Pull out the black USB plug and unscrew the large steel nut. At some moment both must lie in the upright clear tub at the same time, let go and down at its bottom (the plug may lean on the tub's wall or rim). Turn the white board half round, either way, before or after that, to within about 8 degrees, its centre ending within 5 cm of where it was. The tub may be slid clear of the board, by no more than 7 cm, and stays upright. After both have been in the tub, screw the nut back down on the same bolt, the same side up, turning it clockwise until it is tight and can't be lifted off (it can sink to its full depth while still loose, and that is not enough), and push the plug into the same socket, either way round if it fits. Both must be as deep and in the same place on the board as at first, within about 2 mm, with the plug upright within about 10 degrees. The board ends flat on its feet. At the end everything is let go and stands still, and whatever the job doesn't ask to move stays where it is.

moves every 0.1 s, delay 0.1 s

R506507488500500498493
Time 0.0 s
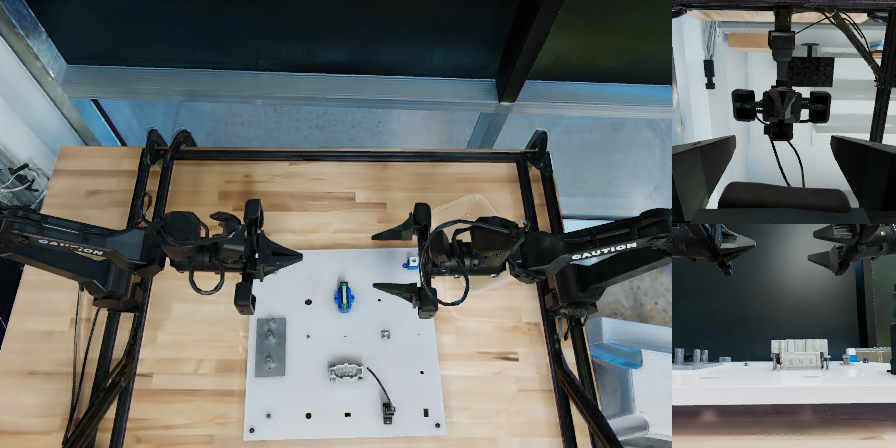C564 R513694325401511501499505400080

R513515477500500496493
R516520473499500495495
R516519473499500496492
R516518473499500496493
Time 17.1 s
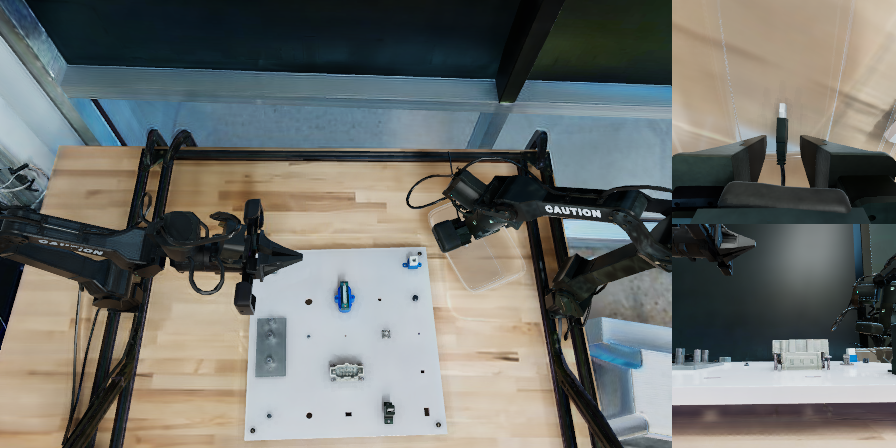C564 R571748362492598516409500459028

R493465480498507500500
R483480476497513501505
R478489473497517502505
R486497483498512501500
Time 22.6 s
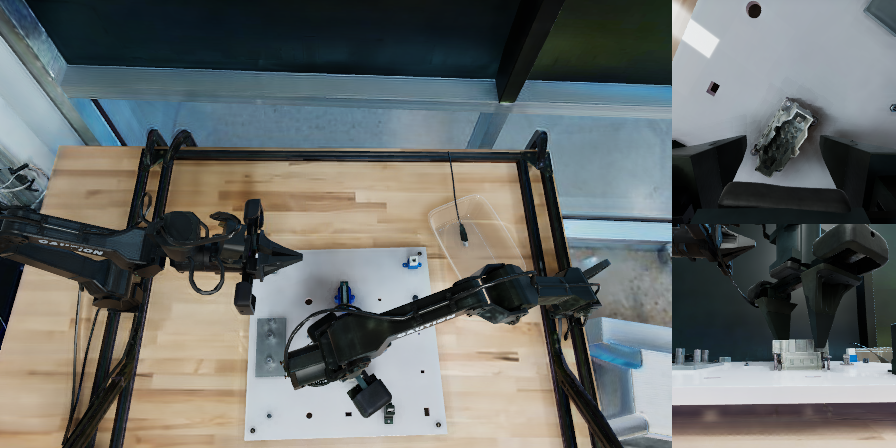C564 R503749290498600498442500582062

R500508500
R500506499
R500506499
R500507500
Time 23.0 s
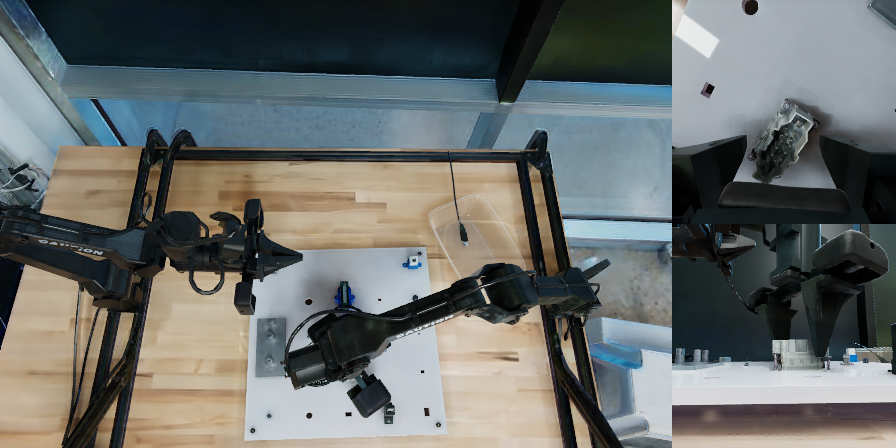C564 R503751290498600498442500582062

R499506500
R500506500
R500502500500499501460
R501501500500499500460
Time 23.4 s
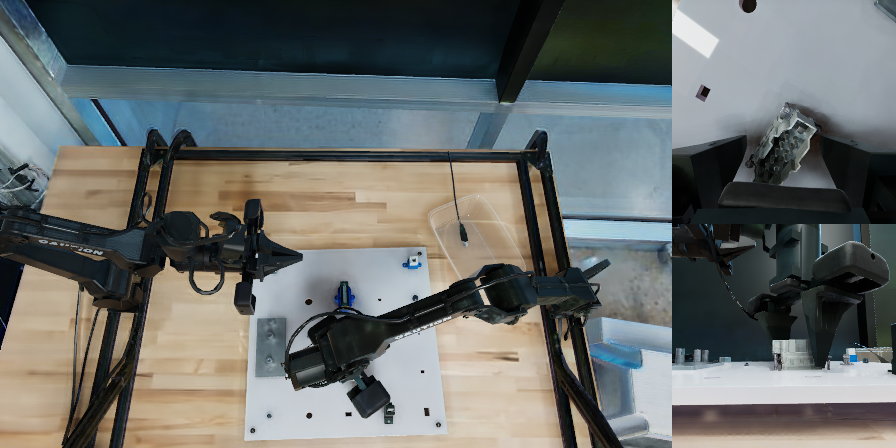C564 R503754290497600498442500582049

R499500500500500500460
R499499501500500500460
R500499500500499500460
R500499499500500501460
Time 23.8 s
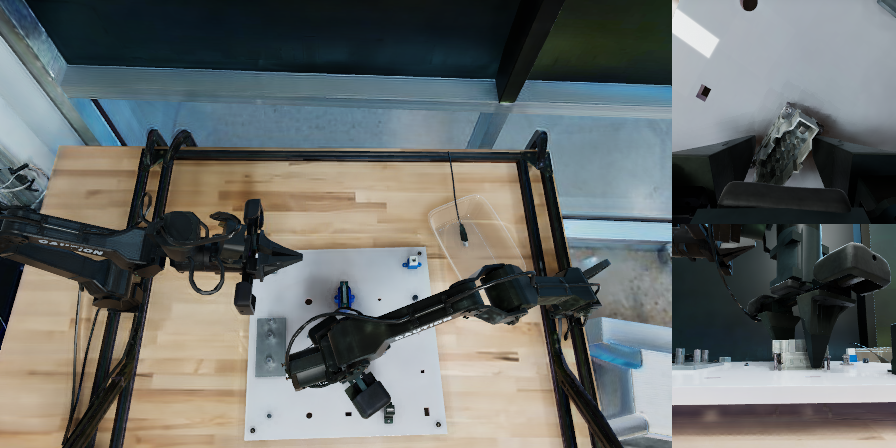C564 R503754290498600498442500582046

hold
hold
hold
hold
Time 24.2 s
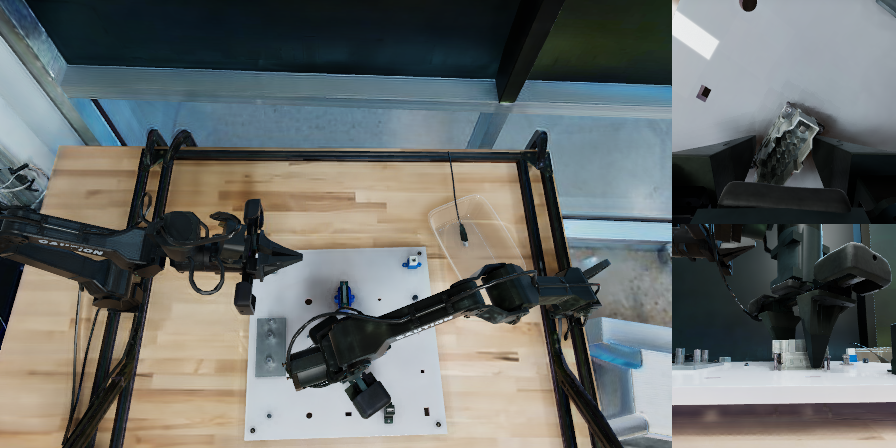C564 R503754290497600498443500582046

hold
R504498503500491500490
R508497506501483500490
R509497508501480500490
R509498507501479500490
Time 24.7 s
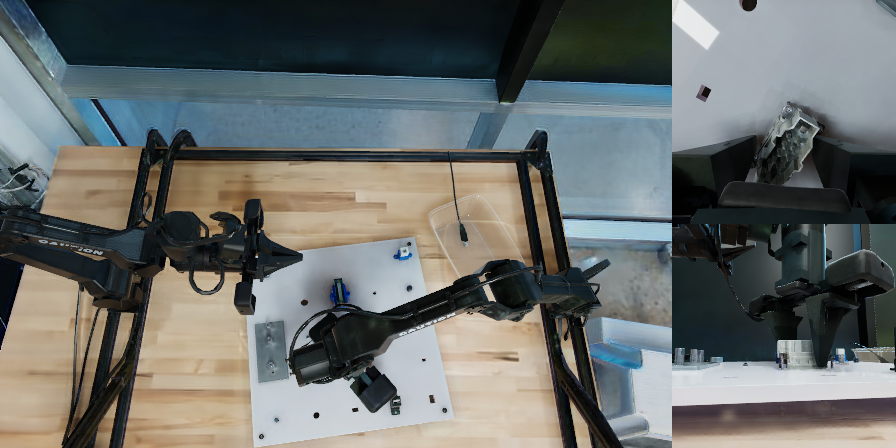C564 R506753292498600498429500571045

R509498507500480501490
R509497508500480501490
R508497509501481501490
R508497509501481501490
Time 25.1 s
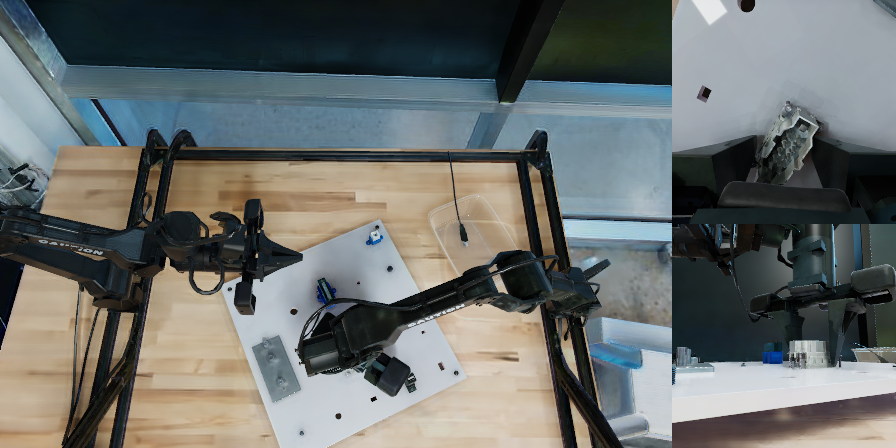C564 R509753296498600498413500550043

R507497509500481501490
R507497511500481500490
R506496511500481501490
R505497512501482501490
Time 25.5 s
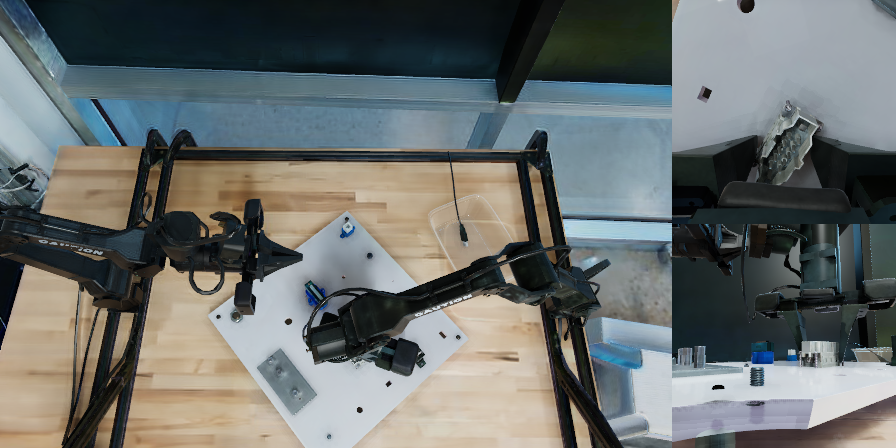C564 R513753300499600497403500525043

R503497506500489501490
R502497505500490501490
R503497506500488501490
R502496507500488501490
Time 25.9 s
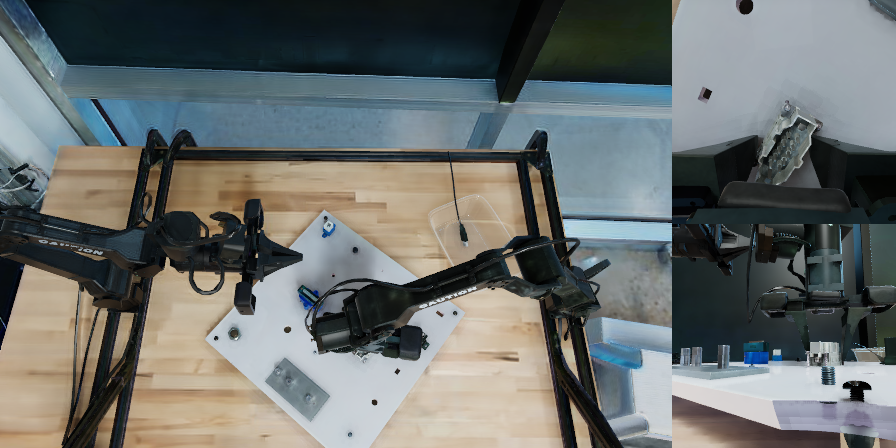C564 R514752303500600497400500509042

R500497503500493501490
R500497503500494501490
R500497503500493501490
R500497505500491501490
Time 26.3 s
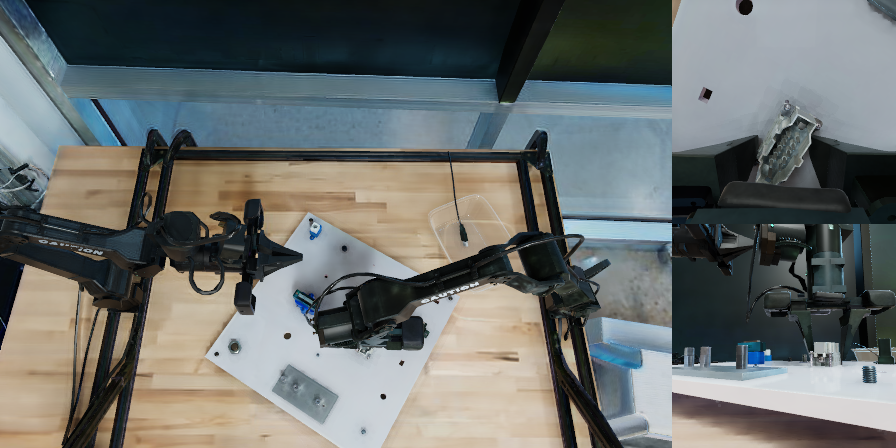C564 R515752305500600497400500498042

R501497505500491501490
R500496504500494501490
R499497501500497501516
R499497499500499501516
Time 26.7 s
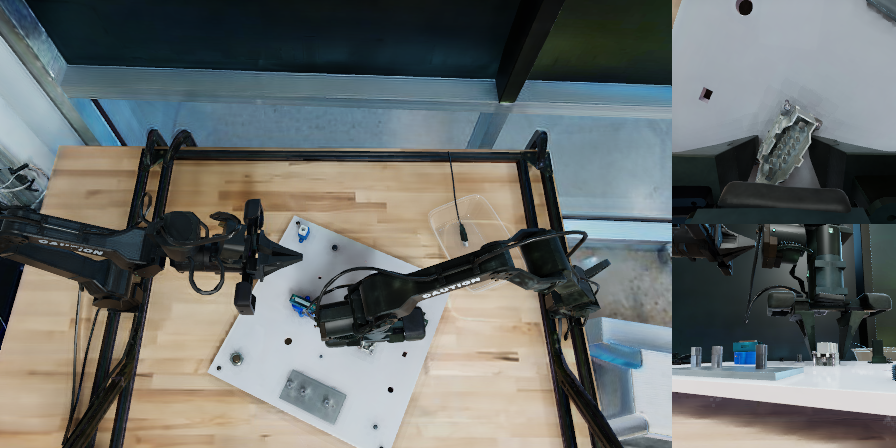C564 R516752306500600497401500490042

R499497499500499501514
hold
hold
hold
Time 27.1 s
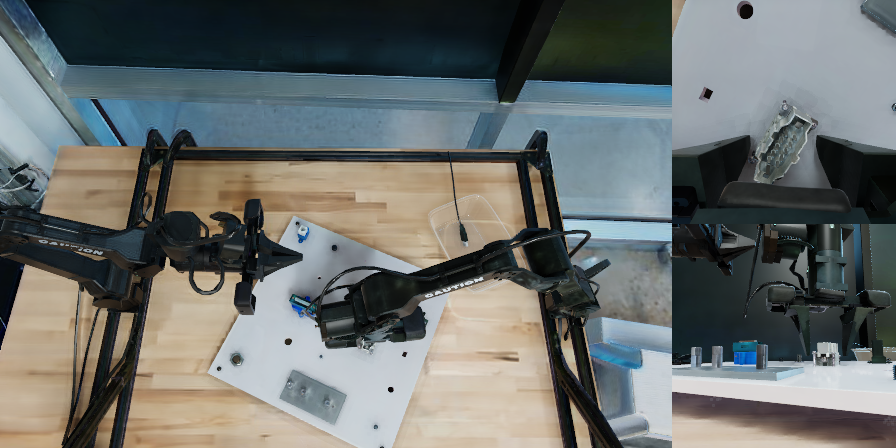C564 R515750306498600496401498488056

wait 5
R500503502507500500500
R500506503513499501500
R500507502517497502500
R500507502517497502500
R500504501510499501500
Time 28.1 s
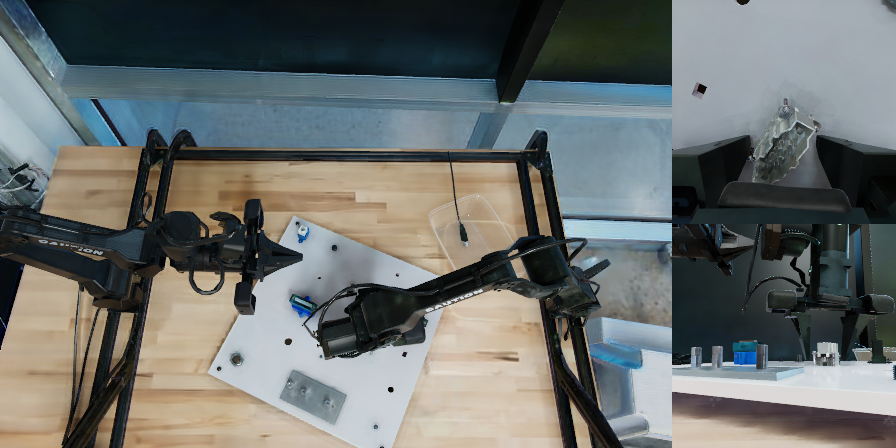C564 R515753307497598517401499484056

R500501501503500501500
R500500500500500500460
R500500500500500500460
R500499499500501500460
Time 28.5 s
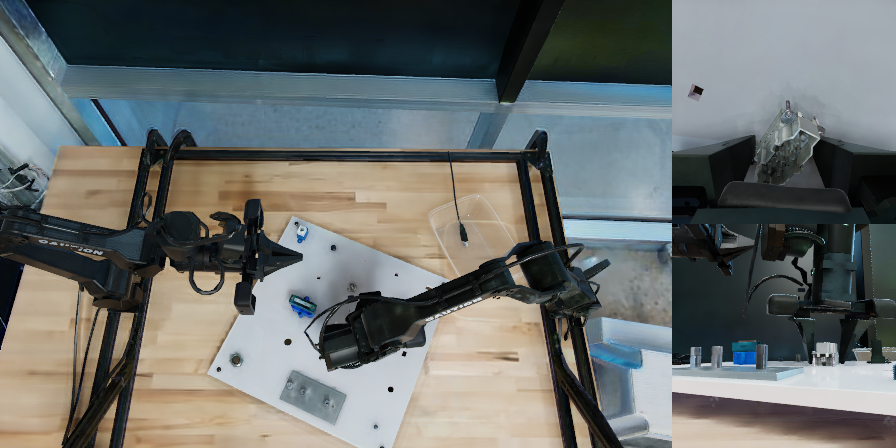C564 R515753307497598520401500485047

R500500500500499500460
R499499499500499500460
R502498504500492500490
R503496509501484500490
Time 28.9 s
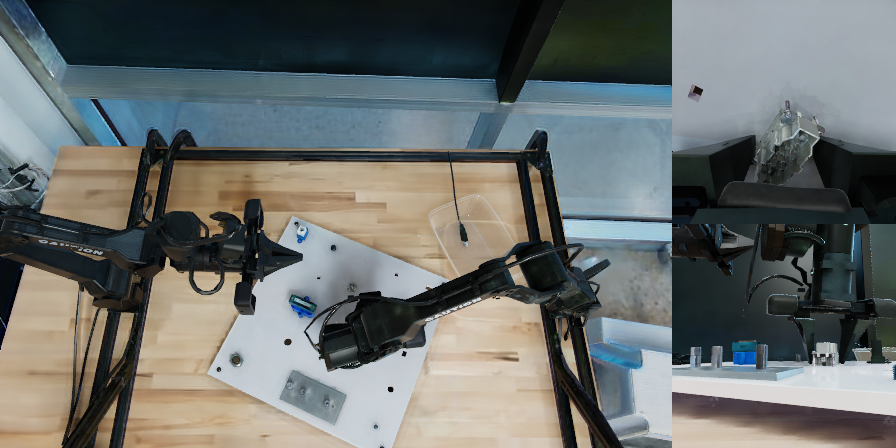C564 R515753308496598519401500484047

R504497511501480500490
R502497511501479501490
R502497511501480501490
R501497511501481501490
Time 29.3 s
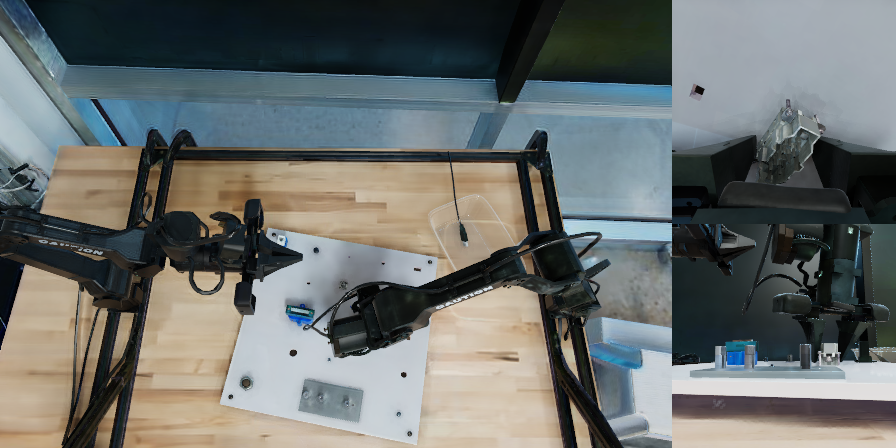C564 R517753312491598518410499457045

R500497510501481500490
R499496510501481500490
R498497510501480501490
R497497511501480501490
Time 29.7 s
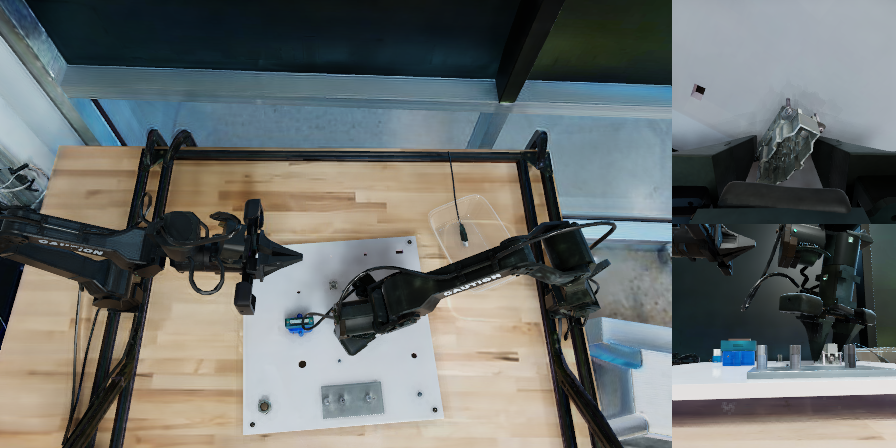C564 R517752317487598515423500436043

R497497510501481500490
R496497510501481500490
R495496509501481501490
R495497509500481501490
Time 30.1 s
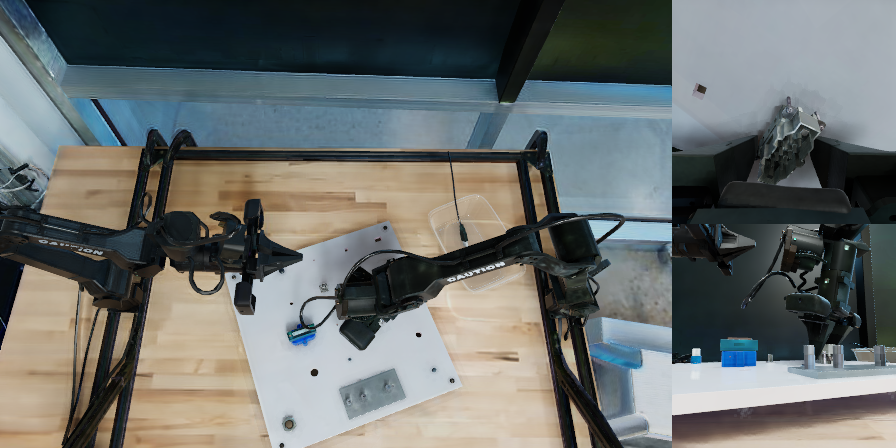C564 R516752321483598512442500419043

R493497508500481501490
R492496508501481501490
R492496508501481500490
R491496508501481500490
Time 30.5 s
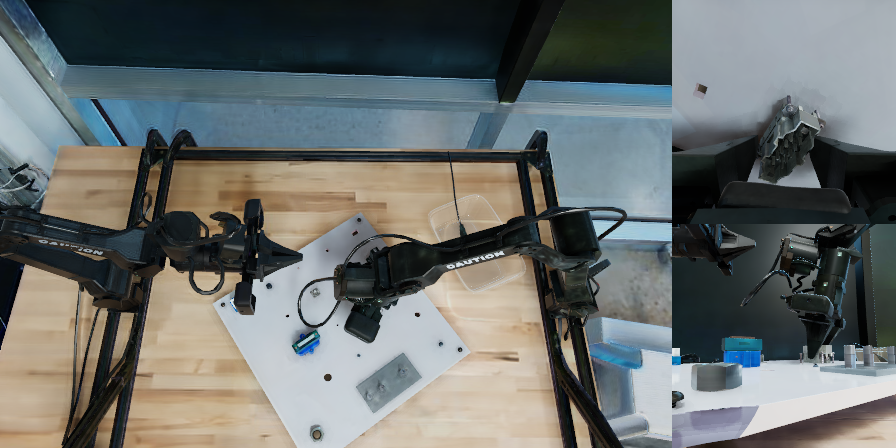C564 R514752325481598507464499407042

R490496507501481501490
R489496507500481501490
R489496506500480501490
R489496506501480501490
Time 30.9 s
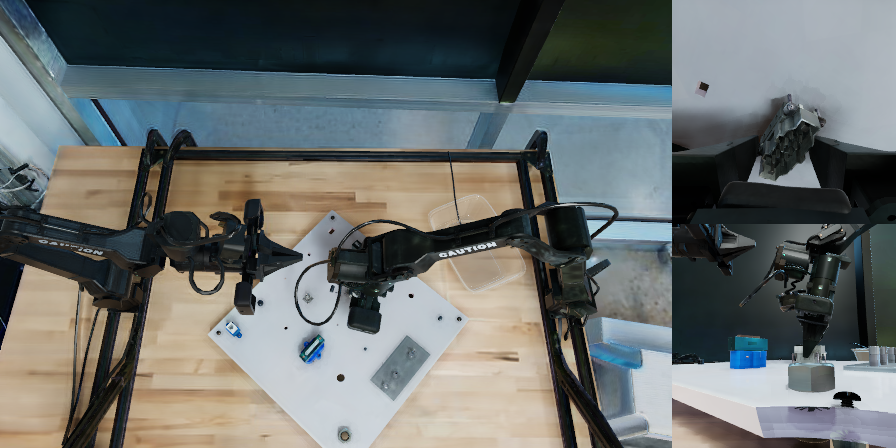C564 R510751329480598502488499401041

R489496505501481501490
R488495505501481501490
R488495504500481501490
R488496504500481501490
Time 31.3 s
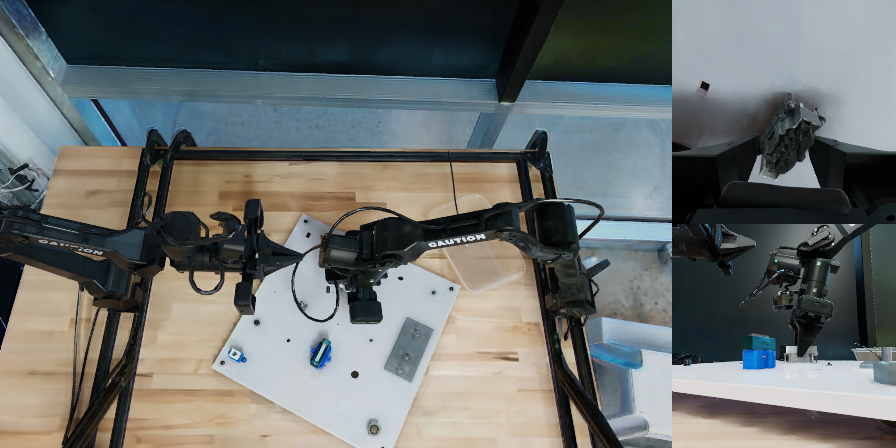C564 R507751331480598497514500401041

R488496503500481501490
R488495502501481501490
R492495500500488501490
R493495501500490501490
